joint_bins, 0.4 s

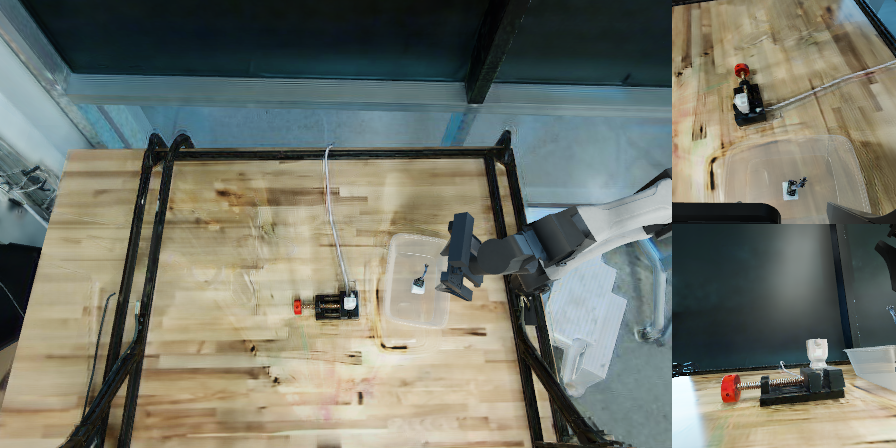R joints 18 50 50 -48 23 23, 228 21 181, 71 -18 -69, -24 -97 0, 73. Camera 466 306 1064, -2 -41 -91, -100 1 2

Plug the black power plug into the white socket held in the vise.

134 126 124 125 136 138 253
